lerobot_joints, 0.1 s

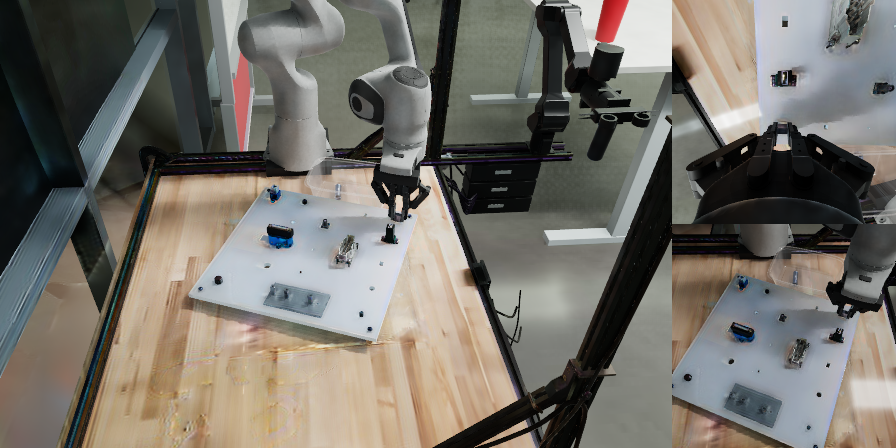R joints 23 5 12 -160 -4 165 15, 301 221 56, -1 0 -100, -35 -94 0, 16. Camera 1304 16 845, -78 5 -63, 7 100 0
{"j1.pos": 23.1, "j2.pos": 5.3, "j3.pos": 12.1, "j4.pos": -160.2, "j5.pos": -4.2, "j6.pos": 165.1, "j7.pos": 14.9, "grip.pos": 18}

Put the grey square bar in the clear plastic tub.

{"j1.pos": 22.7, "j2.pos": 1.8, "j3.pos": 13.1, "j4.pos": -160.8, "j5.pos": -1.4, "j6.pos": 162.4, "j7.pos": 12.9, "grip.pos": 0}
